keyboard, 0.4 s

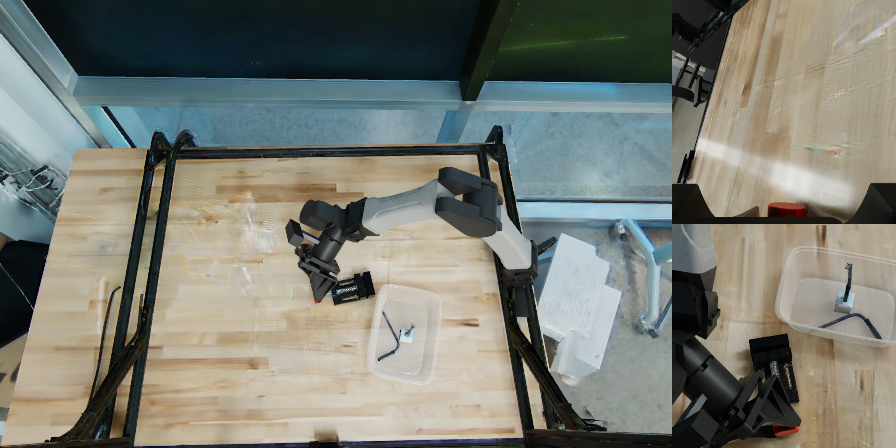R -39 1046 278, -52 53 -67, -18 69 70, 42. Camera 1074, 0 92 40, 100 0 0

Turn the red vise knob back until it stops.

> x21
